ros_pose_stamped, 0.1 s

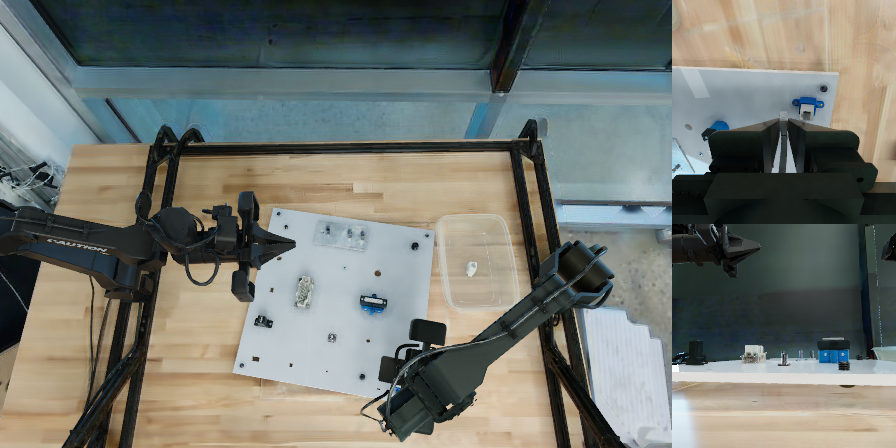R 323 187 106, 14 -21 -97, 18 97 -19, 8. Camera 438 296 1039, 3 -40 -91, -100 -1 -3
pose: {position: {x: 0.3232, y: 0.1875, z: 0.1063}, orientation: {x: 0.082, y: 0.988, z: -0.101, w: 0.079}}
gripper: {position: 0.0080}

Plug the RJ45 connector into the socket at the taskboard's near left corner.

pose: {position: {x: 0.3286, y: 0.1962, z: 0.1048}, orientation: {x: 0.081, y: 0.987, z: -0.110, w: 0.082}}
gripper: {position: 0.0000}
